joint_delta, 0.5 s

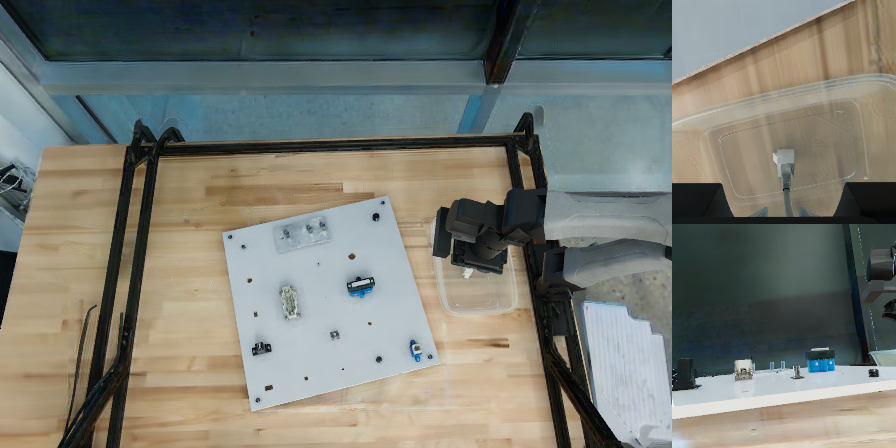R joints -15 65 41 -58 -1 -4, 144 -38 73, 15 -2 -99, -19 -98 -1, 27. Camera 443 283 1062, 1 -39 -92, -100 2 -1

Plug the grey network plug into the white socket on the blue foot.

R499515470590500499501
